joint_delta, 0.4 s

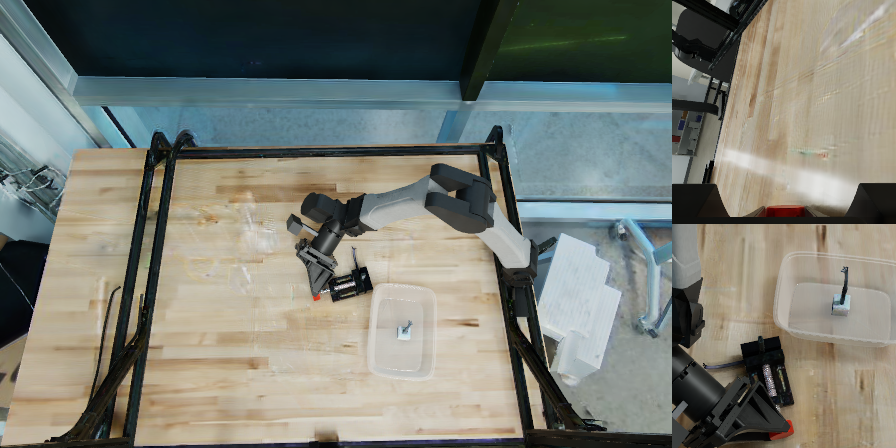R joints -14 131 81 -1 -55 18, 487 31 27, 55 71 -44, 13 -59 -80, 31. Camera 446 319 1074, -1 -40 -92, -100 1 0

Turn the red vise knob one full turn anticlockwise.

R490525509521447532512
